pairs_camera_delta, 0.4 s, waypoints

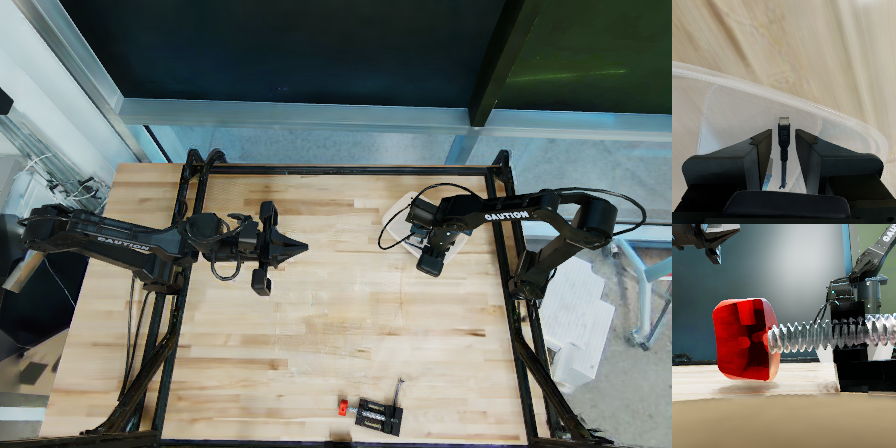R 264 75 1099, -4 41 91, -43 82 -39, 20. Camera 1047, -1 -43 -90

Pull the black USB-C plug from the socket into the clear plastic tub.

position x=+0 y=-6 z=-12 rotation rx=+0.1 ry=-0.2 rz=+0.1 grip=-1
